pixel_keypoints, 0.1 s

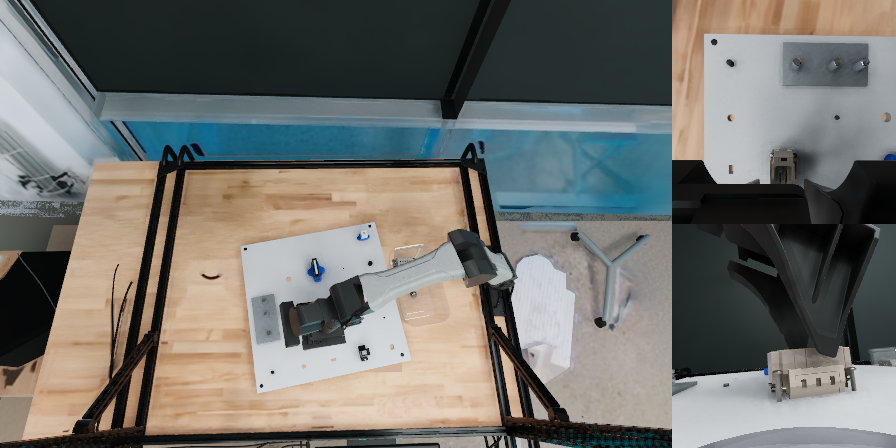R -16 252 975, -34 44 83, -21 -90 39, 53. Camera 1063, 2 -41 -91

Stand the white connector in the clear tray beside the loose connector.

R509636514495679510489631513
